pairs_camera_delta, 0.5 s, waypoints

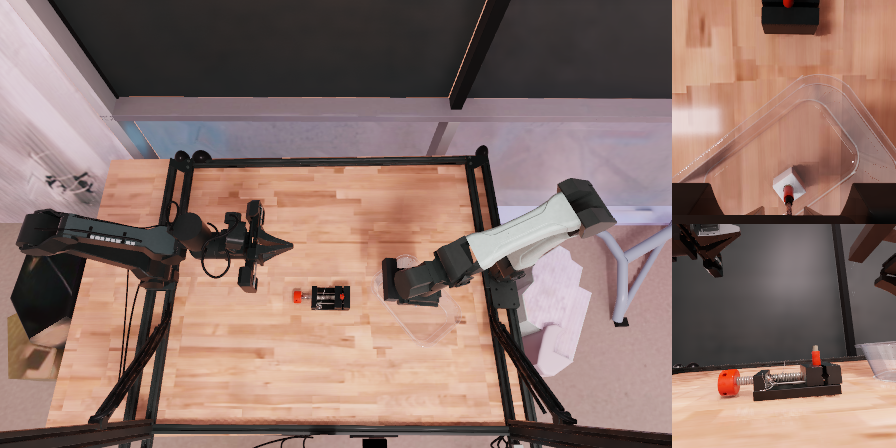R 211 176 1015, -28 39 88, -1 -92 40, 34. Camera 1074, 2 -40 -92

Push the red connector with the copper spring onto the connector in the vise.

position x=+4 y=+2 z=+10 rotation rx=+0.3 ry=+0.7 rz=-0.3 grip=-1
